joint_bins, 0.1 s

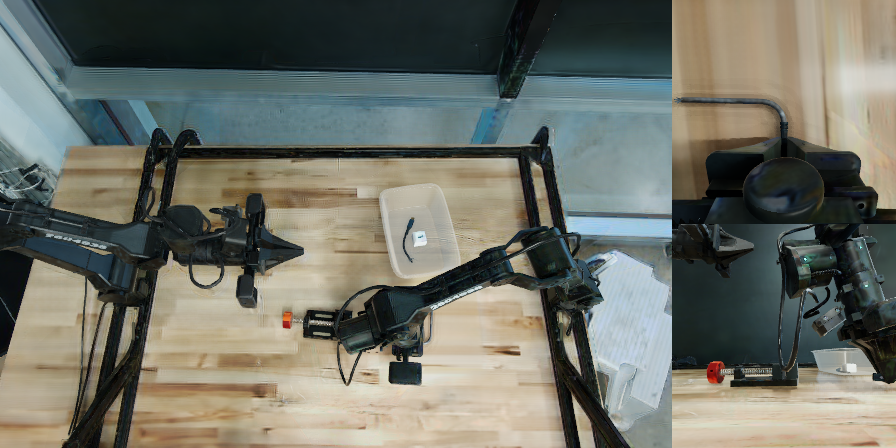R joints 15 123 86 -67 -4 19, 322 98 20, -25 1 -97, 8 100 -1, 6. Camera 455 317 1042, 2 -43 -90, -100 -2 -2

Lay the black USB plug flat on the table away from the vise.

128 129 127 130 128 128 0
